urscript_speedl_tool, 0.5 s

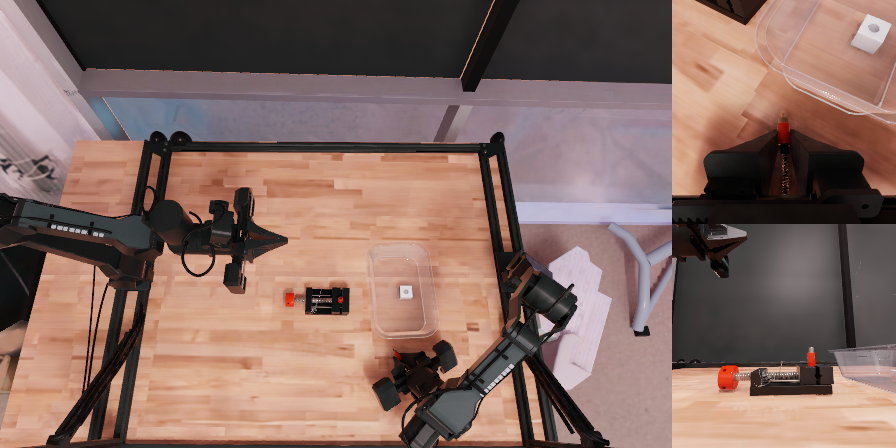R 184 1024 121, -33 78 54, 86 1 51, 10. Camera 1037, 4 92 40, 100 -4 0

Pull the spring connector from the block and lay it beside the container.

speedl(in_tool([0.002, -0.001, 0.000, 0.01, 0.02, 0.01]), a=5)
rq_move(187)
